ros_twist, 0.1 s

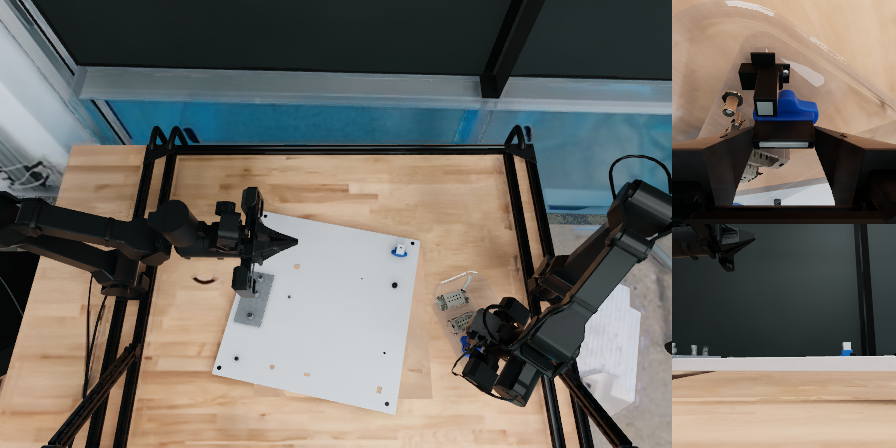R 173 127 40, 34 -22 -92, 55 83 0, 47. Camera 456 316 1024, 1 -42 -91, -100 -2 0

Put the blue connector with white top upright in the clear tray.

twist: {linear: {x: 0.004, y: 0.005, z: 0.004}, angular: {x: 0.00, y: 0.00, z: 0.00}}
gripper: {position: 0.037}
